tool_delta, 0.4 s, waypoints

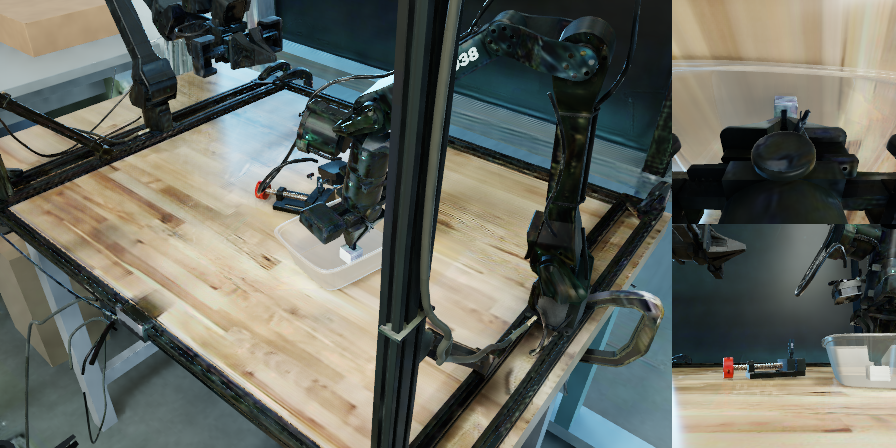R 26 560 745, -13 98 13, -75 -1 -66, 6. Camera 601, 0 58 81, 100 0 0

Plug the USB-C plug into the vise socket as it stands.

R499501500500500500523
